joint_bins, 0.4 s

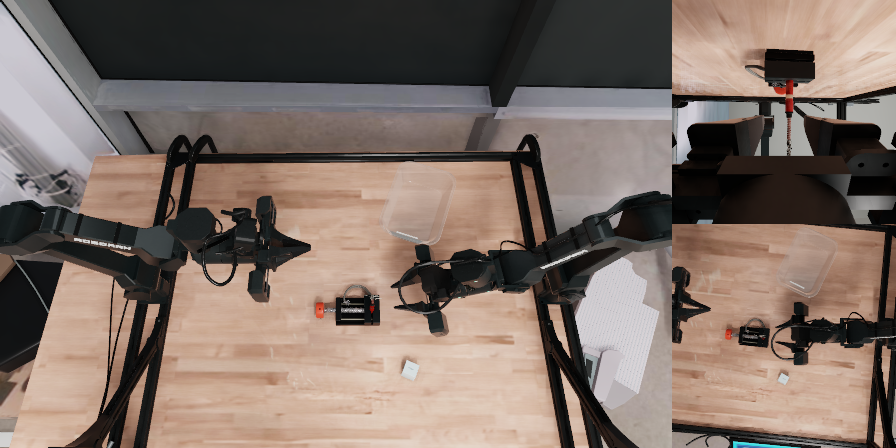R joints 6 82 17 40 0 0, 358 38 90, 91 9 -41, -10 99 -1, 41. Camera 465 327 1033, 3 -44 -90, -100 -1 -2

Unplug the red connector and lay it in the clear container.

129 163 142 153 126 127 132
